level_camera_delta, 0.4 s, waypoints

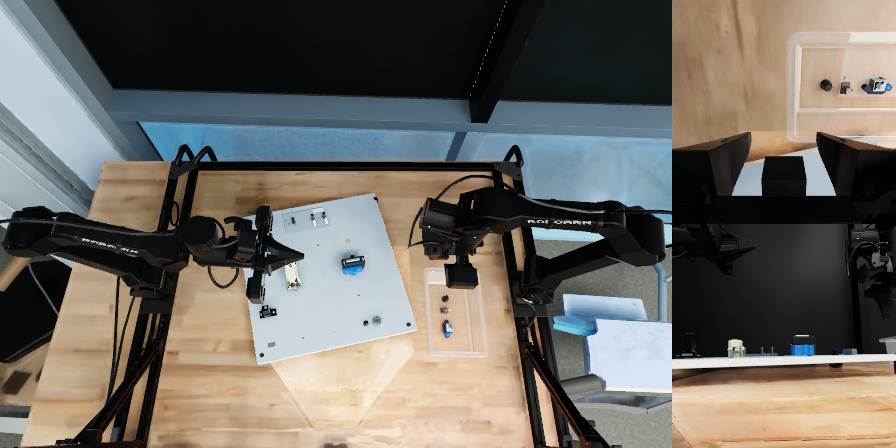R 248 924 353, -8 100 0, -3 0 -100, 60. Camera 1053, -1 90 43, 100 1 0

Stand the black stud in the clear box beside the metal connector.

done
